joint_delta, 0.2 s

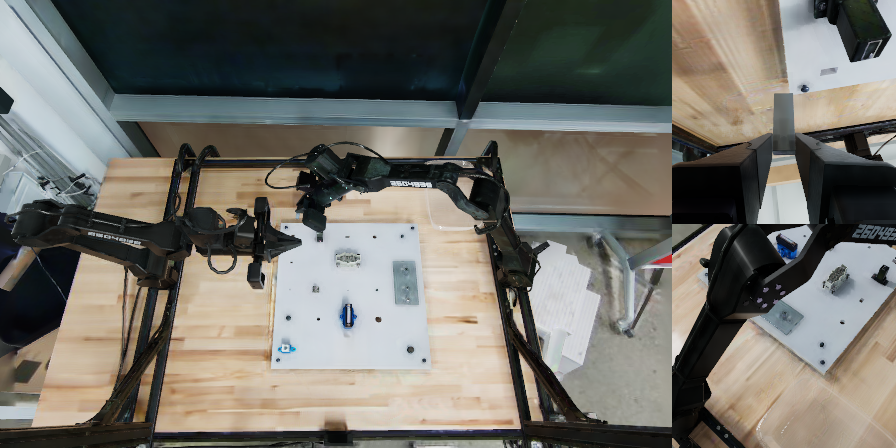R joints -21 127 100 -22 -17 -7, 557 -164 101, 69 3 -72, 9 99 13, 16. Camera 466 316 1010, 0 -43 -90, -100 0 0

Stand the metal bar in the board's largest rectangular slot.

R530494456570471518484
